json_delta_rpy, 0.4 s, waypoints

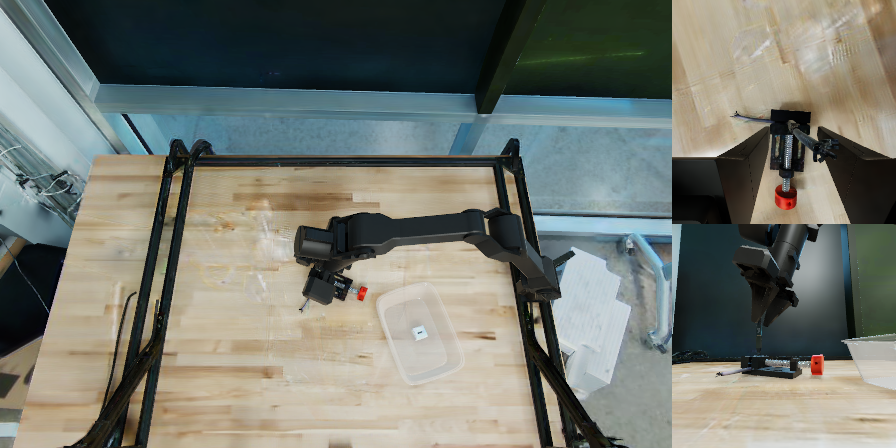R 512 -23 110, 36 -12 -92, -31 -95 0, 44. Camera 476 303 1039, 0 -42 -91, -100 -1 0

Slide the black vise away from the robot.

{"arm": {"position": {"x": -64.8, "y": 26.8, "z": -53.7}, "rotation": {"roll": -0.7, "pitch": -3.2, "yaw": -2.4}}}
